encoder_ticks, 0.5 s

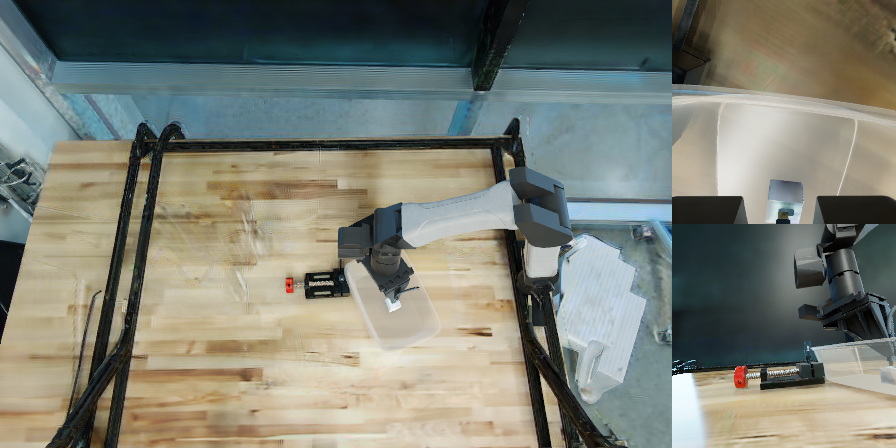R joints -3 108 76 -59 -7 57, 313 44 52, -3 13 -99, -87 -50 -4, 8. Camera 440 313 1065, 0 -40 -92, -100 1 0
2018,3282,2911,1374,1966,2701,8

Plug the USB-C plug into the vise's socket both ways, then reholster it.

1998,3256,3033,1283,1959,2755,0
